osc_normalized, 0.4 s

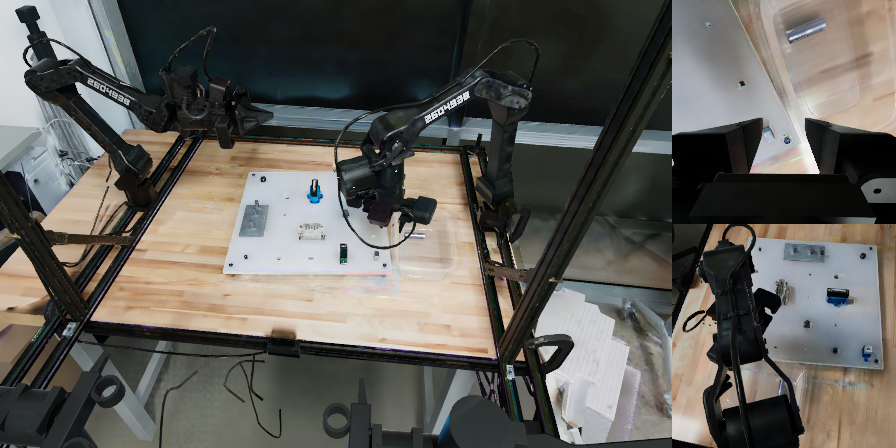R 256 117 110, -11 -7 -99, -94 33 8, 39. Camera 308 821 760, 8 -73 -68, -99 -11 0

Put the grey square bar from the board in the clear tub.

[0.104, 0.108, -0.042, 0.072, -0.052, 0.409, -0.01]
